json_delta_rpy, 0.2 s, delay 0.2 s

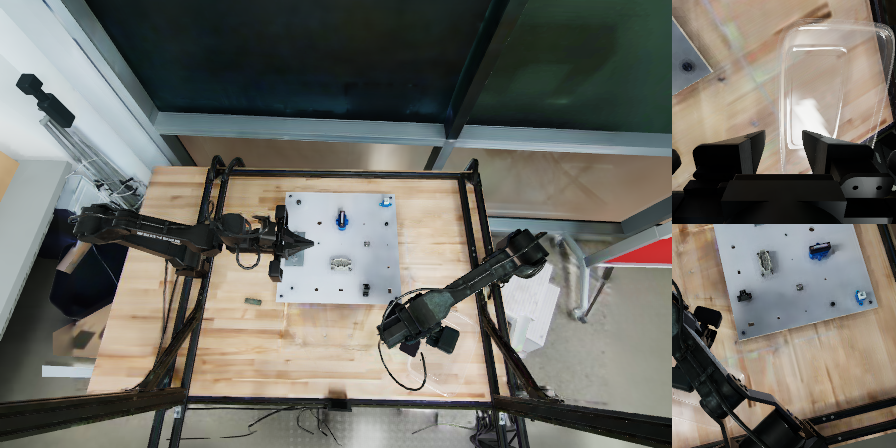R 243 189 91, -22 13 -97, -85 46 25, 39. Camera 477 290 1023, 0 -41 -91, -100 -2 1

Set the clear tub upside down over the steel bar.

{"arm": {"position": {"x": -2.9, "y": 2.3, "z": -12.5}, "rotation": {"roll": -0.1, "pitch": 0.7, "yaw": 0.6}, "grip": 0.50}}
